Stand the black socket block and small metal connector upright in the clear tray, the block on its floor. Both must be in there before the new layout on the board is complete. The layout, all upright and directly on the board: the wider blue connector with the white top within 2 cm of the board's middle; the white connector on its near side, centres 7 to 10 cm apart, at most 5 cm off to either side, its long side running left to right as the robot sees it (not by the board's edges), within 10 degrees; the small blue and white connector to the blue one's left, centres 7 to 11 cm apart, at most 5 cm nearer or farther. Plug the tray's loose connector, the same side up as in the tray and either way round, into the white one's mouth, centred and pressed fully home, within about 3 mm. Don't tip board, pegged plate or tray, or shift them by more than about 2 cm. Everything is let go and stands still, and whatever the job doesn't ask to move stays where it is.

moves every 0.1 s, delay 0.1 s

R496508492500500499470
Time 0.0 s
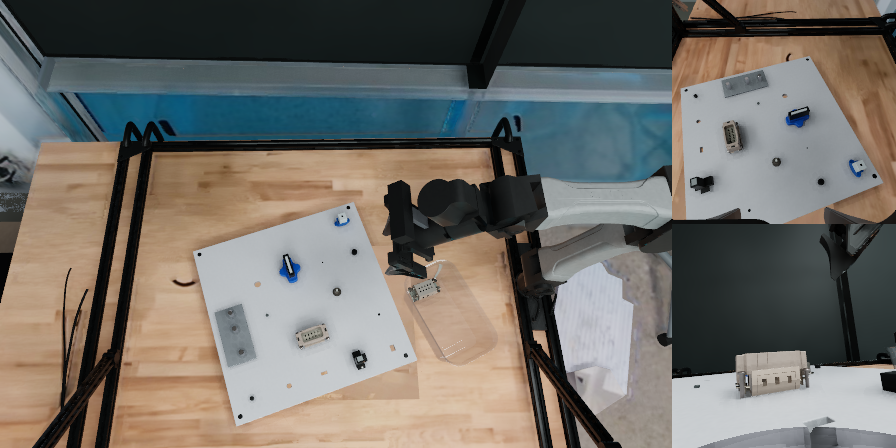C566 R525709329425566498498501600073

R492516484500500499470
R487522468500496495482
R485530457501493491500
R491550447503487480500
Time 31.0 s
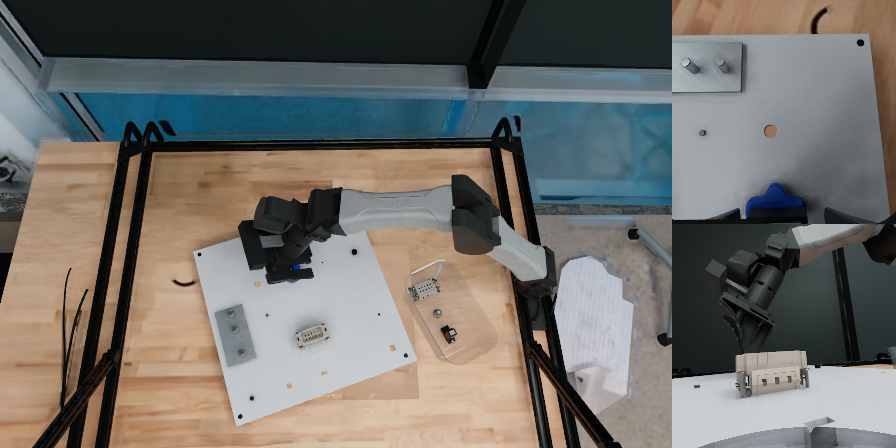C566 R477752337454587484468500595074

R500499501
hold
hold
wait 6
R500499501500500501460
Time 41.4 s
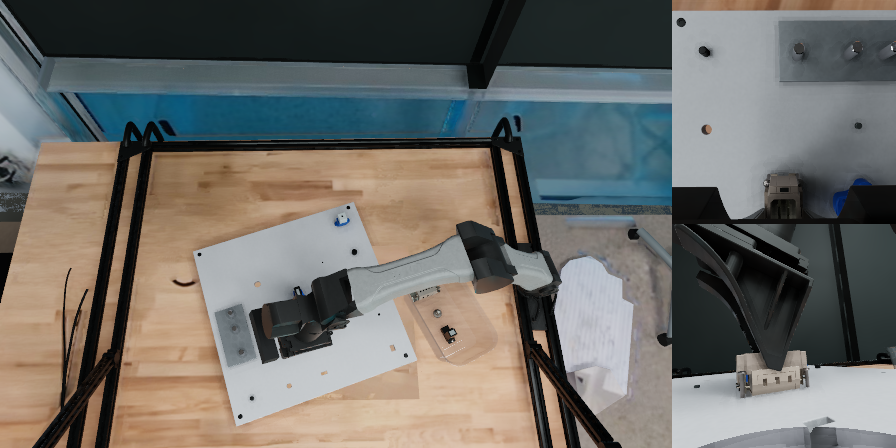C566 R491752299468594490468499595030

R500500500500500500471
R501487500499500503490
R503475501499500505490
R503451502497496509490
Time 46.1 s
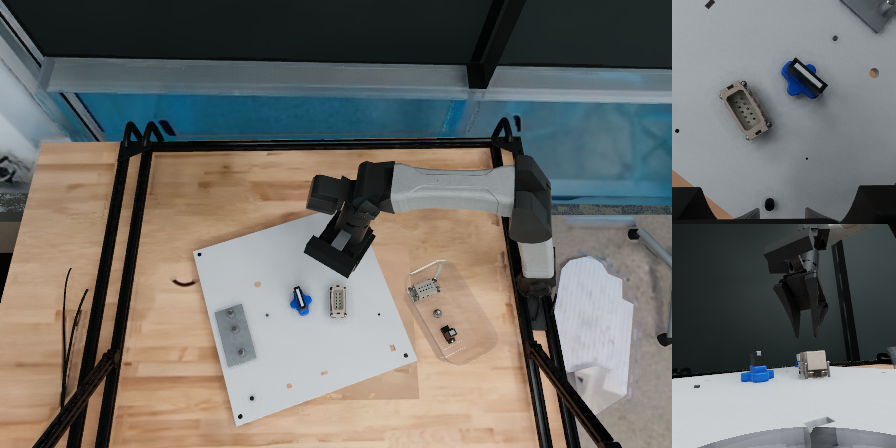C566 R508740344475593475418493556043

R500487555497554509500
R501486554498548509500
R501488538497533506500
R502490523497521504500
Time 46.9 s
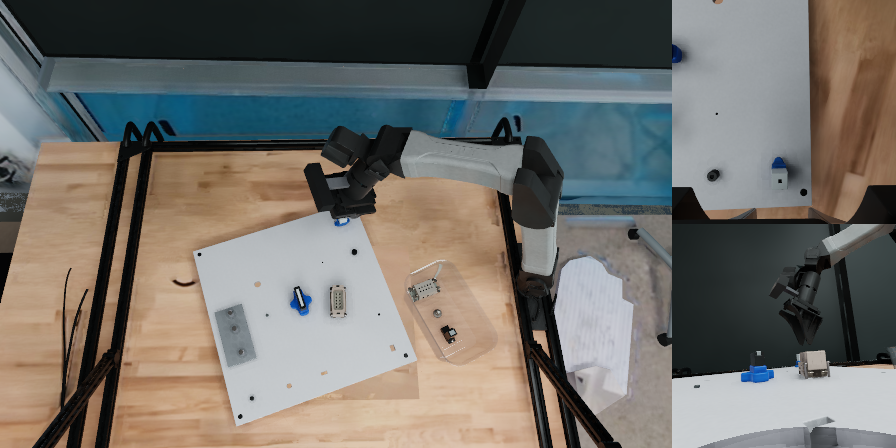C566 R511742367461592492467494594045

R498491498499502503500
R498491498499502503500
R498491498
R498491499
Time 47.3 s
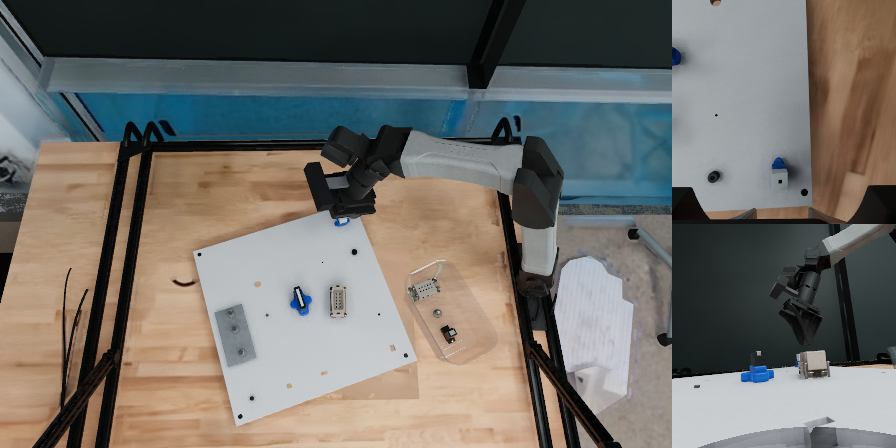C566 R511742367461592493469495595045

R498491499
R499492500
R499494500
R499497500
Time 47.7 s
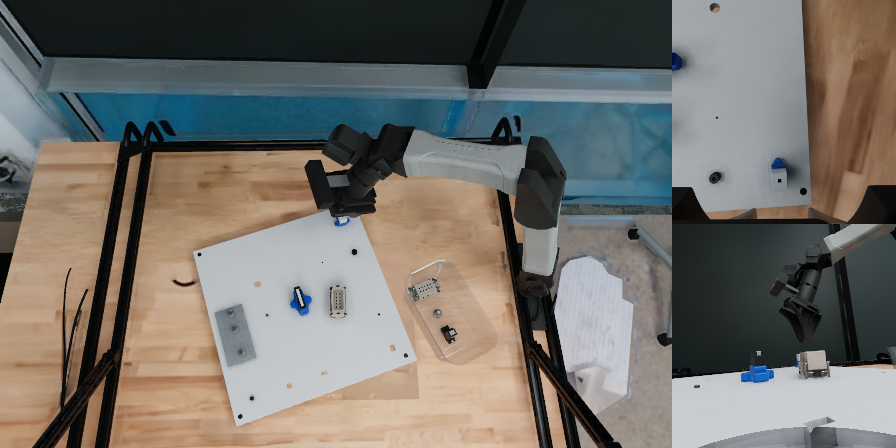C566 R511740367459591493470494595045

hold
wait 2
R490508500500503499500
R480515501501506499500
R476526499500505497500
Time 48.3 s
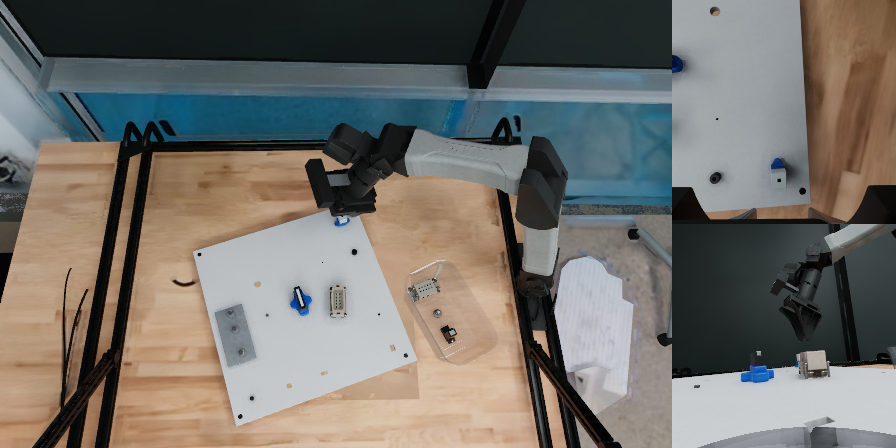C566 R510739367458591494472494596045

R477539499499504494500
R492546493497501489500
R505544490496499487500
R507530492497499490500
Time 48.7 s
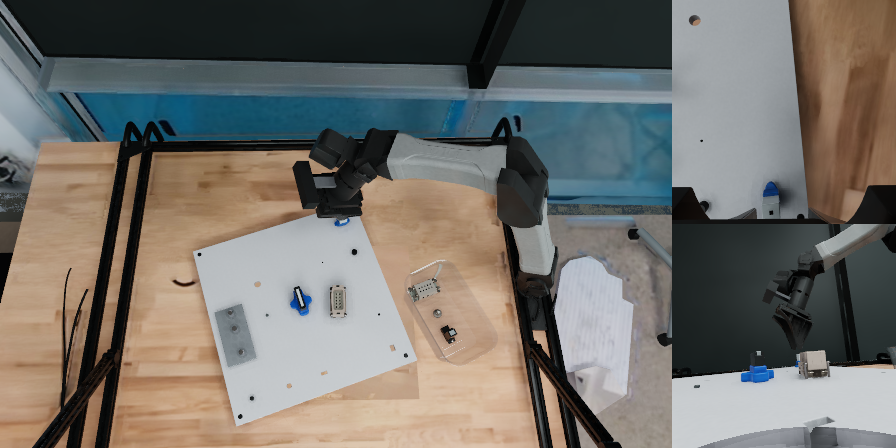C566 R505746367460591493475496597045

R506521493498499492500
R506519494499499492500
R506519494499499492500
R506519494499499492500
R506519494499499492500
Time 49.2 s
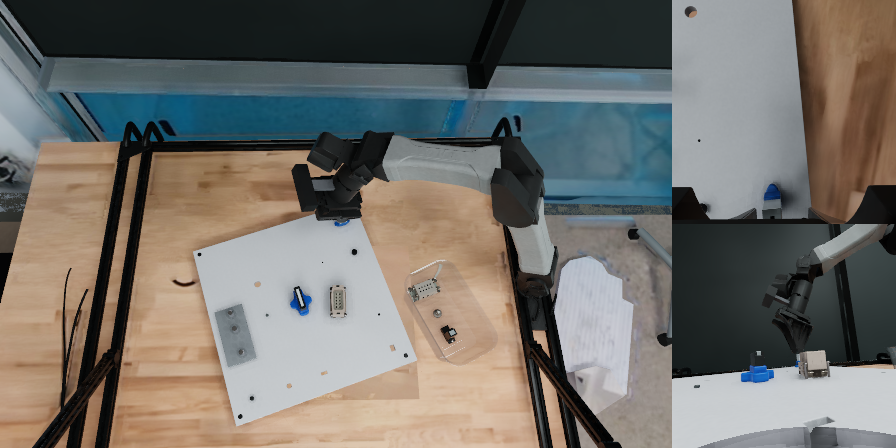C566 R505748367461592493475497597045

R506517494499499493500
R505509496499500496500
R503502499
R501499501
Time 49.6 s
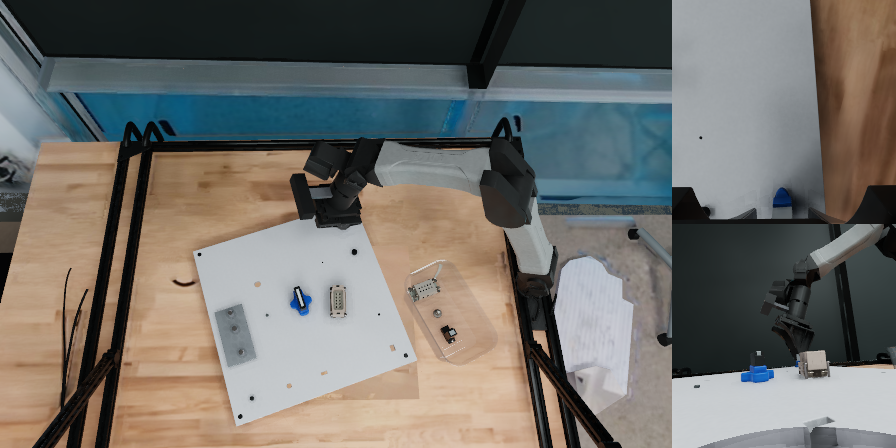C566 R506753365467594490473501596045

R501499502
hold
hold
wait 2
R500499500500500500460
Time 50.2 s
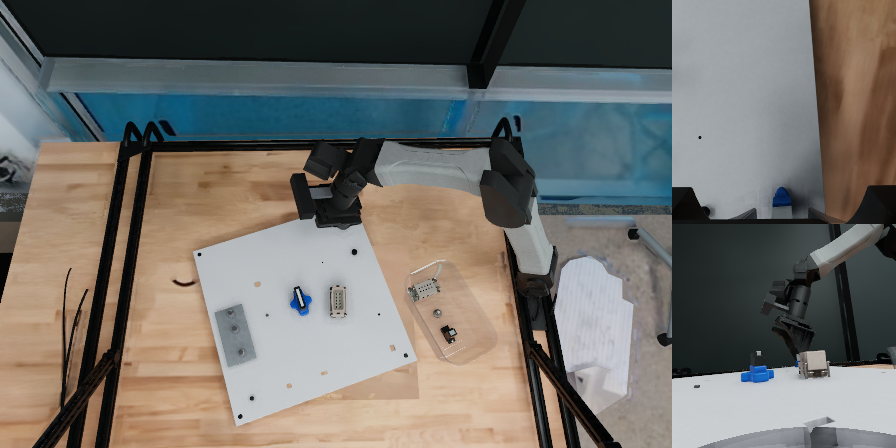C566 R506753365468594490474501597045

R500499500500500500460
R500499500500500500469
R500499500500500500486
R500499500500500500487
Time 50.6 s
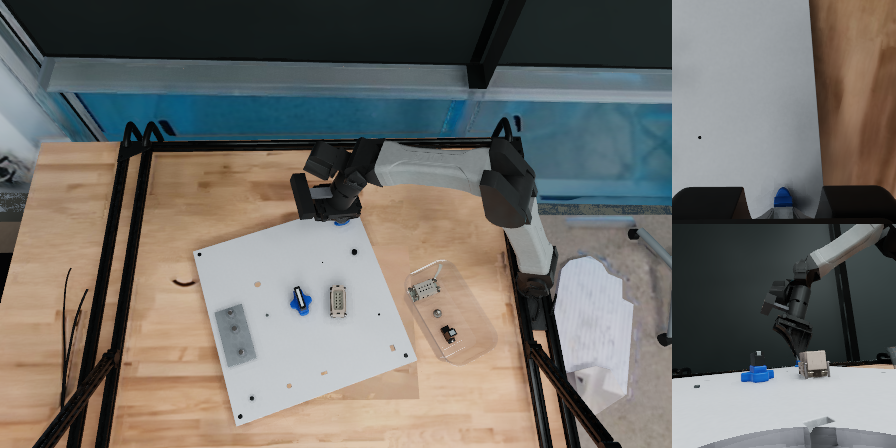C566 R506753365468594490474501597014

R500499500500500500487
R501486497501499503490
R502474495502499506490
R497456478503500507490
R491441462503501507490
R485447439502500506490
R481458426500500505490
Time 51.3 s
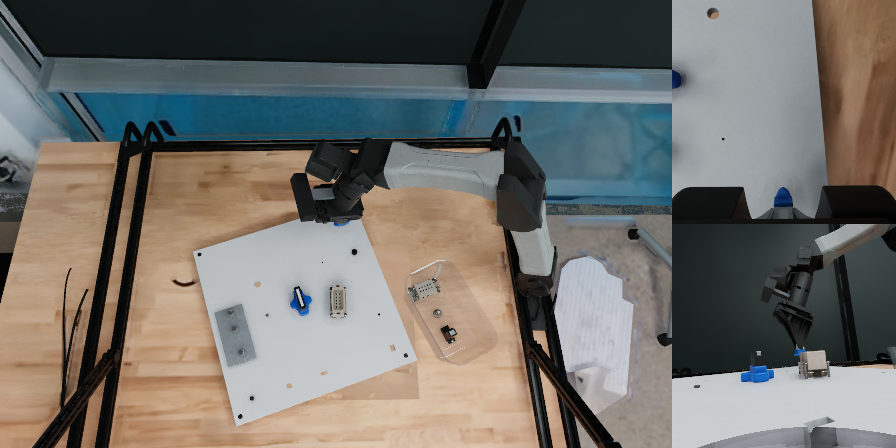C566 R504743359464593493474497596014

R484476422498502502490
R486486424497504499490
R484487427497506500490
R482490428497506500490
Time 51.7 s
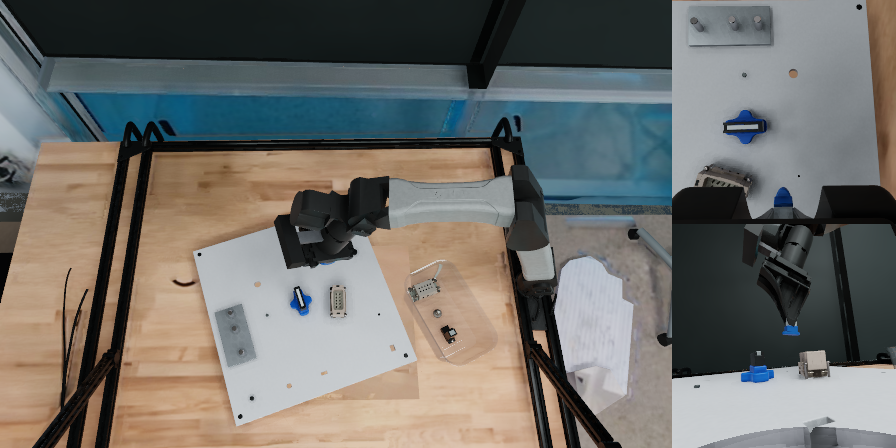C566 R498733332460591490470497595014

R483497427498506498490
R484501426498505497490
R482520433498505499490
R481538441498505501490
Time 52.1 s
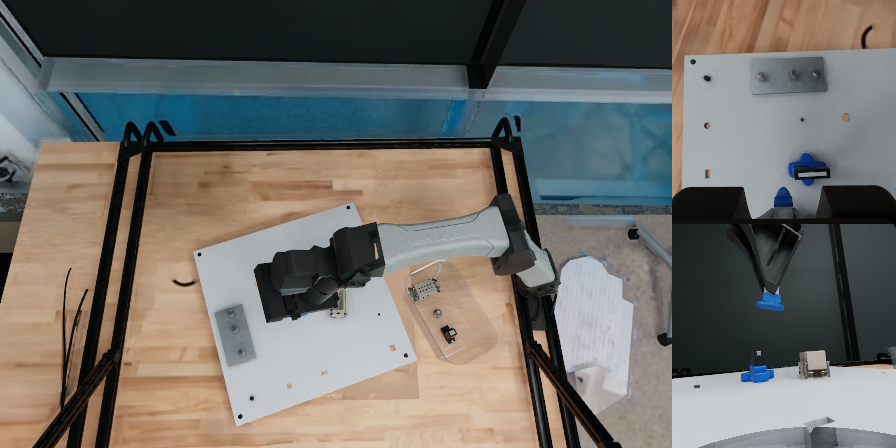C566 R490729307457589488471499596014

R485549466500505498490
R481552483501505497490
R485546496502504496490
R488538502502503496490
